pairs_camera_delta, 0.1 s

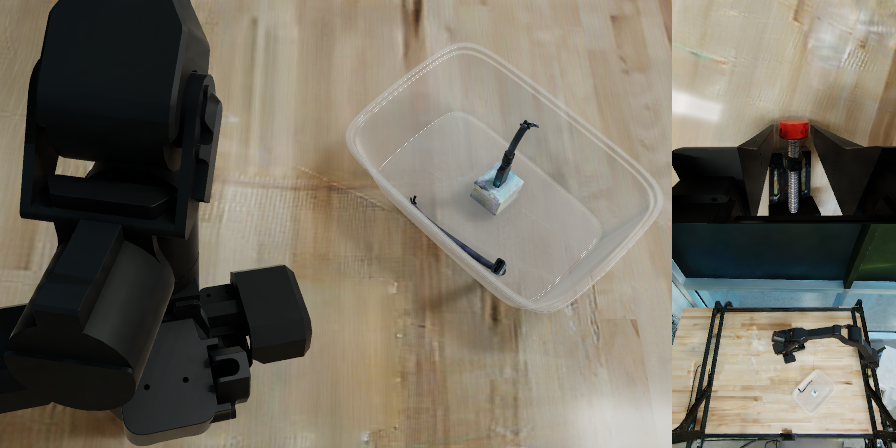R -120 115 535, -11 71 70, -95 13 -29, 42. Camera 556, 1 -47 -88

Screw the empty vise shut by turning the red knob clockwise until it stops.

position x=+0 y=+0 z=-1 rotation rx=+2.2 ry=+7.2 rz=-4.3 grip=-1
